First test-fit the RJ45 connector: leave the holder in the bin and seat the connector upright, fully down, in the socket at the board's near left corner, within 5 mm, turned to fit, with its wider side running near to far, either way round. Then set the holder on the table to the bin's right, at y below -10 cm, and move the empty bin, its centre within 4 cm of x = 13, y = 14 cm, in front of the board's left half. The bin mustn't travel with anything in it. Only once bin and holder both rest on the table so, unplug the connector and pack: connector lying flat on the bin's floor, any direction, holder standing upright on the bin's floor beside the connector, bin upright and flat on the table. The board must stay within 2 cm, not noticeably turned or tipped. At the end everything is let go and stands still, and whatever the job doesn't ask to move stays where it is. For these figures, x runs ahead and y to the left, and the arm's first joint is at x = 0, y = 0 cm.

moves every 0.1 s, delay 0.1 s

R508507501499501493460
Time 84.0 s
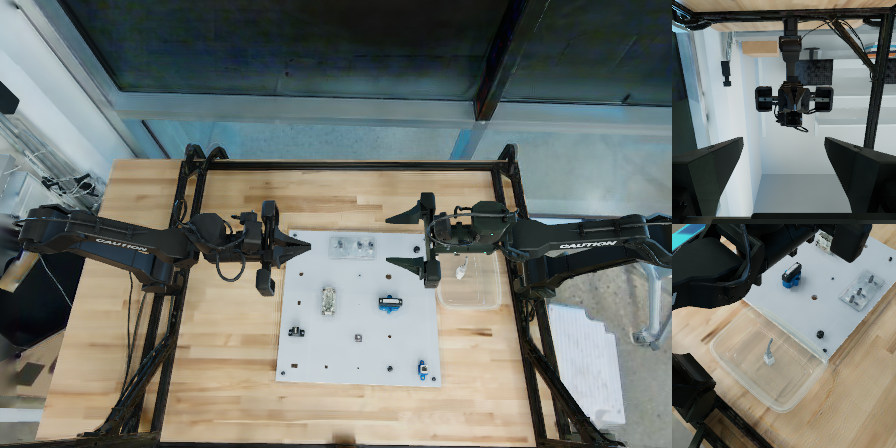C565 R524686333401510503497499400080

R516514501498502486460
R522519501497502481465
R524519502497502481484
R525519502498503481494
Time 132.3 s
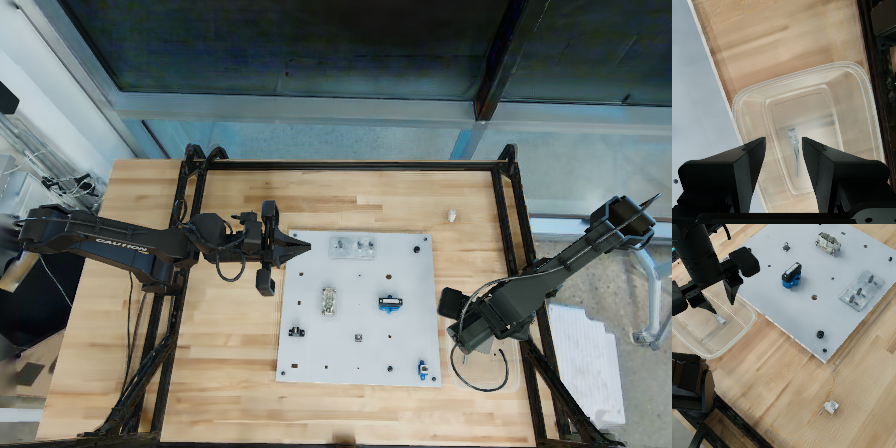C565 R577735307503599515594502466035

R499500535498520501500
R499500535498520502500
R500500535498520502500
R500500535498520502500
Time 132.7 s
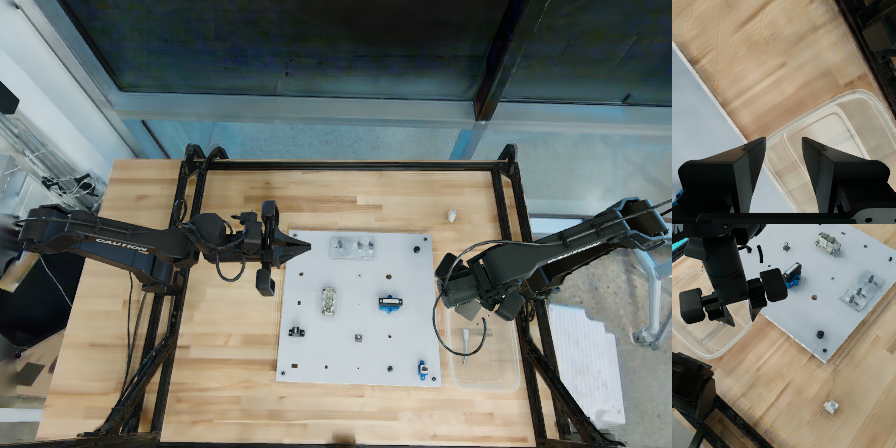C565 R577735321504599511581503441035

R500500534498520502500
R499500535498521502500
R499500534498520501500
R499500535498520502500
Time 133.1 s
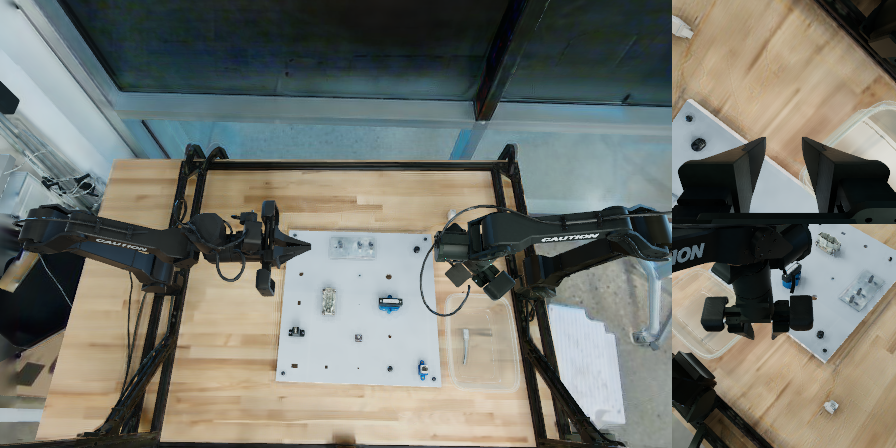C565 R577735335504600507560503420035

R498500534498520502500
R499500535498521502500
R499500535498520502500
R499500535498520502500
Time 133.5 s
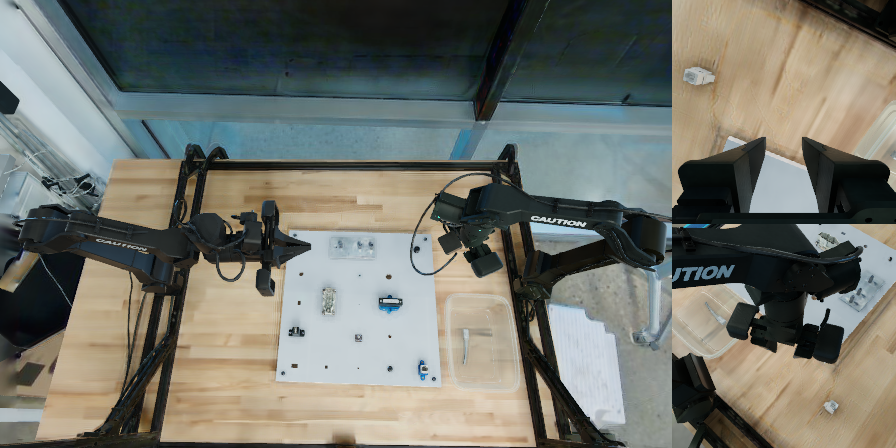C565 R577735349503600503535502406035

R499501536498520501500
R499501536498520501500
R499500523499512501500
R499503518500507501500
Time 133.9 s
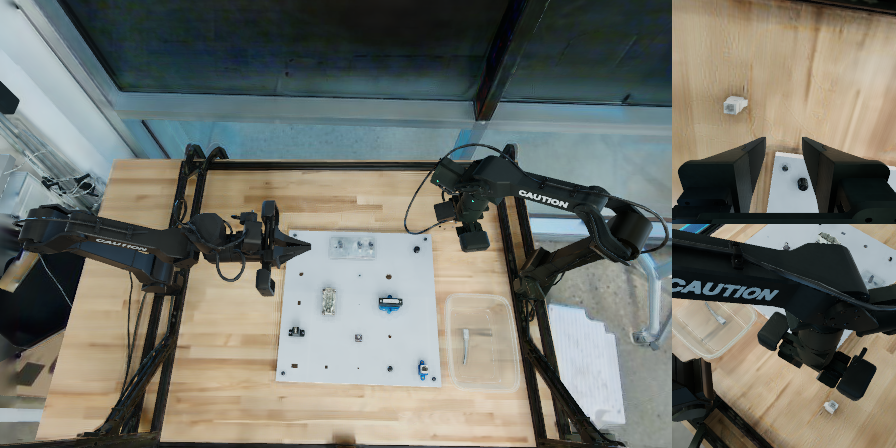C565 R577735362502600500510500400035

R499507520500505501500
R500507522500505501500
R499505518500504500500
R499504514499503500500
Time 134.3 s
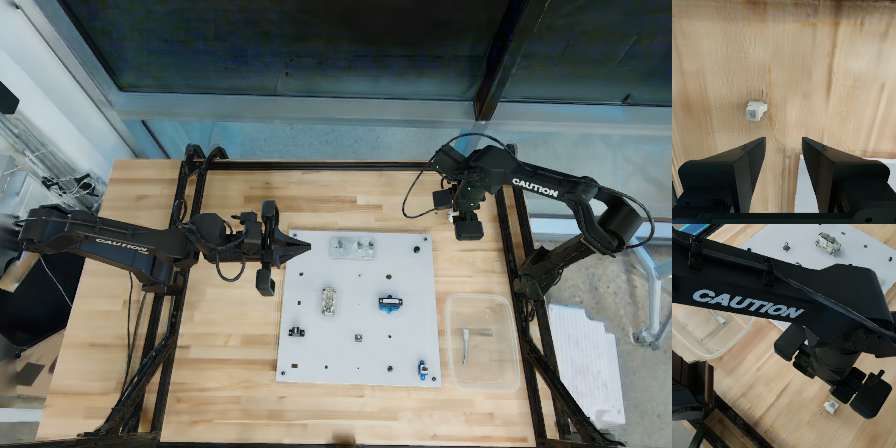C565 R577737370501600500502500400035

R500503509
R500503506
R499503506
R499503507
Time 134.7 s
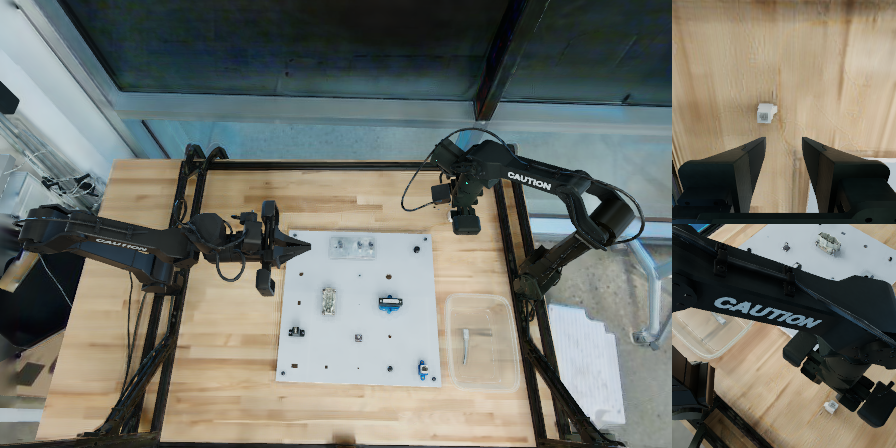C565 R576739373501600499500499400035

R500503506
R500503505
R500503505
R500503505
